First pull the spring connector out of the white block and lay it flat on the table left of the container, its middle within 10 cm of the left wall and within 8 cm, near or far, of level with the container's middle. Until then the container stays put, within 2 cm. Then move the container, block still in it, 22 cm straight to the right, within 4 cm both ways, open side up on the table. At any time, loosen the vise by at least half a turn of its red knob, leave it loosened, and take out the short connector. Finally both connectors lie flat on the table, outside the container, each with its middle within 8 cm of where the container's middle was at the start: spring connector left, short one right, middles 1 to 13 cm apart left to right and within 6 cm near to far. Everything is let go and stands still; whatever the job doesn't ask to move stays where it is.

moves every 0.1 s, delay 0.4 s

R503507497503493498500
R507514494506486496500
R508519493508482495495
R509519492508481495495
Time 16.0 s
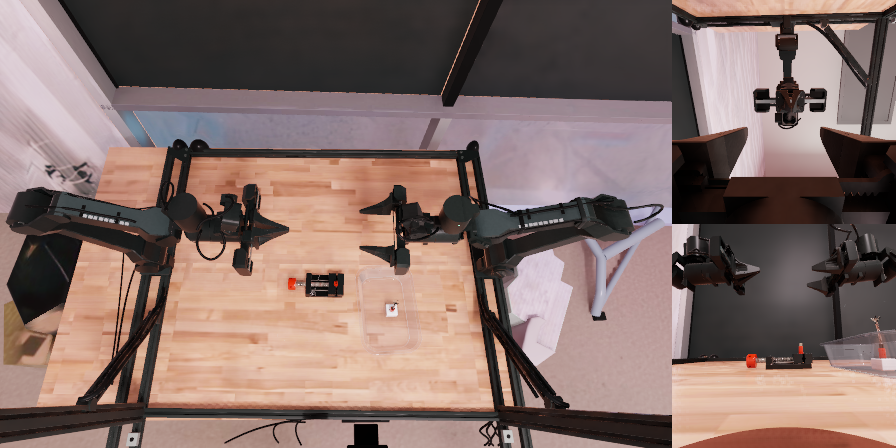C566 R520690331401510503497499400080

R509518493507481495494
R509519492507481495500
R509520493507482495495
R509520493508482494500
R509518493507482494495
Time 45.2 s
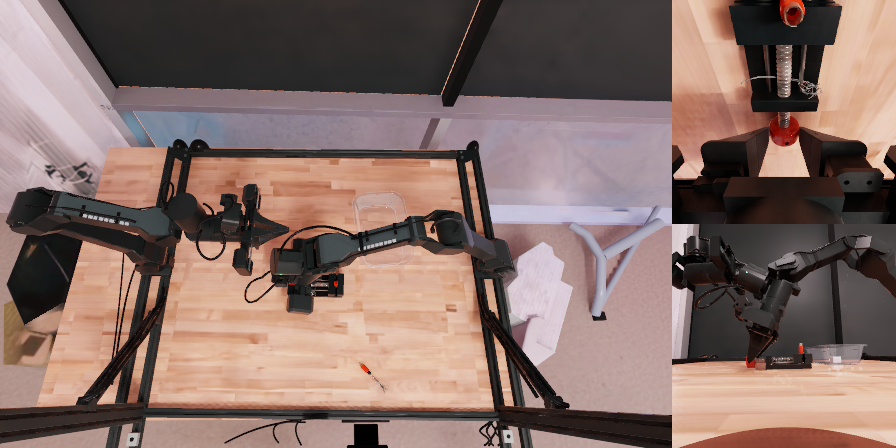C566 R480751317462592491498490401032

R500500499479499500490
R501499499479499500490
R501500499487499500490
R500500500495500500490
hold
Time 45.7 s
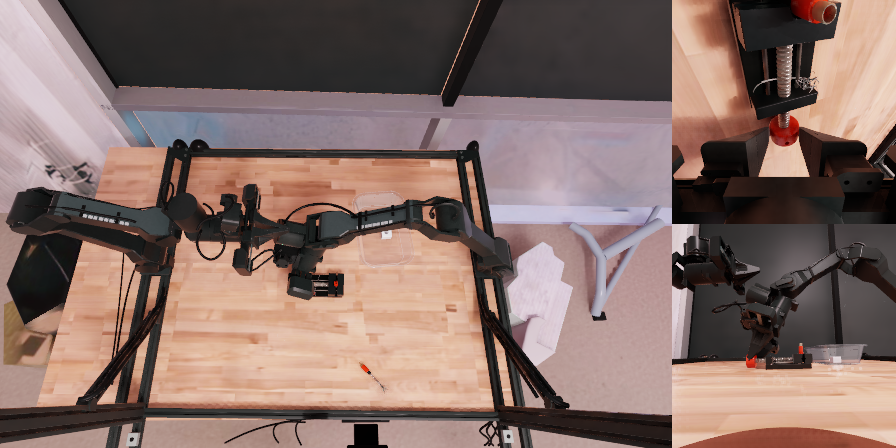C566 R480751317461584461498457410032

hold
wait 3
R500500500509500500514
R500500500517500500507
R500500500521501500505
R500501502521501499500
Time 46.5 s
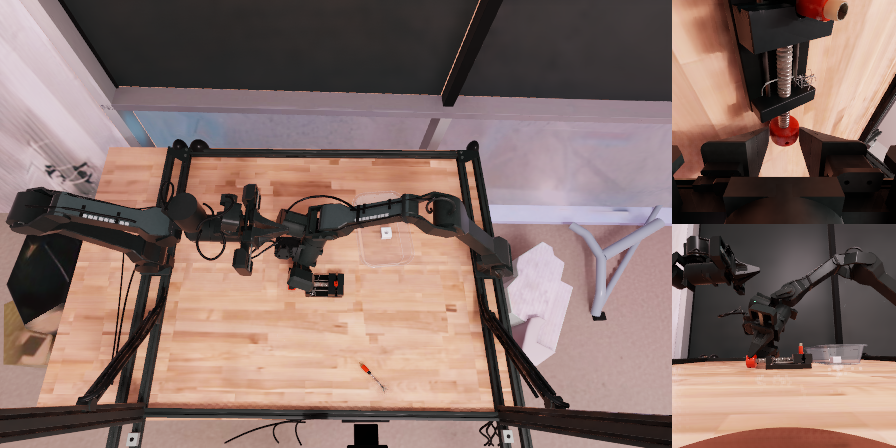C566 R480751316461577449498444417032

R499500503521502500500
R500500502522501500500
R500500503522501499500
R500500503522501499500
R500501503521501499500
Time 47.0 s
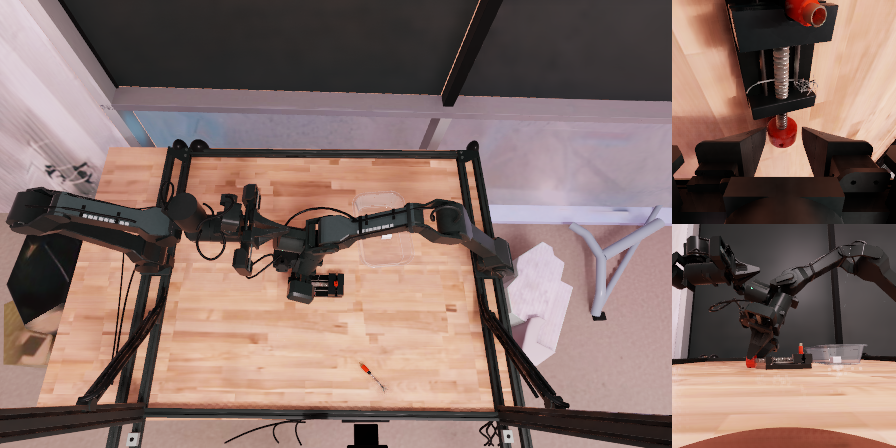C566 R481751316462589476498474404039

R500500502521501500500
R500500502521501500500
R500500502521502500500
R500501503522502499500
R499500502522501500500
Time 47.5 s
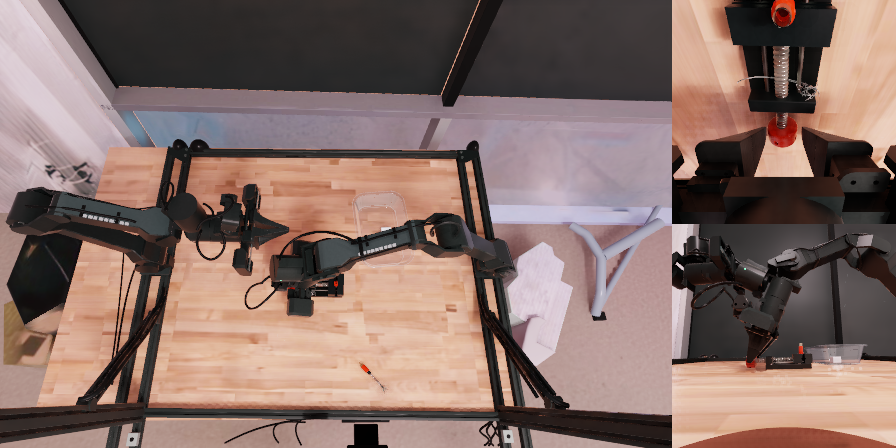C566 R481751316463593507498507400039

R500500502521501499500
R500499502521501499500
R500499503513501500473
R500500502505500500473
R500501502500501500481
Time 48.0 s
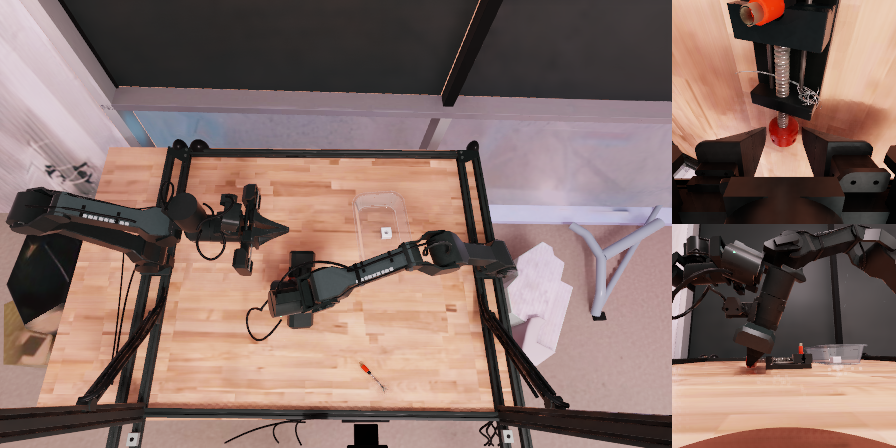C566 R481751317463584541499543410039

R499501501500500500481
R499501502500500500481
R500502501491500500490
R500502501483500500490
R499501501479499500490
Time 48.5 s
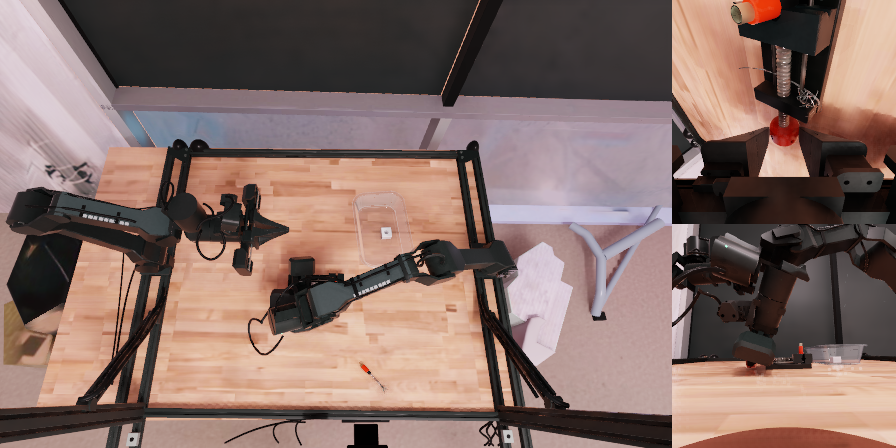C566 R481751317464577553499557418032

R500503501479499500490
R500502500479499500490
R500501500478499500490
R500502500478499500490
R500502500479499500490
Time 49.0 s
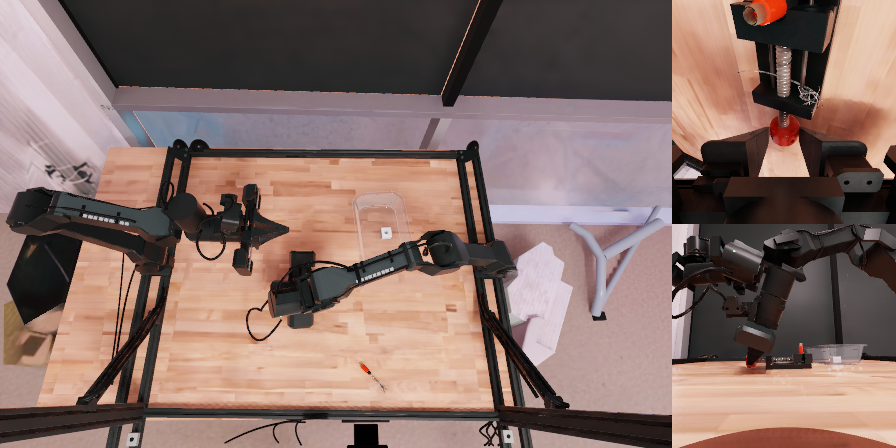C566 R481751317463586535499537407032

R500502499479499500490
R500501500479499500490
R500501500479499500490
R500502499479499500490
R500502499479499500490
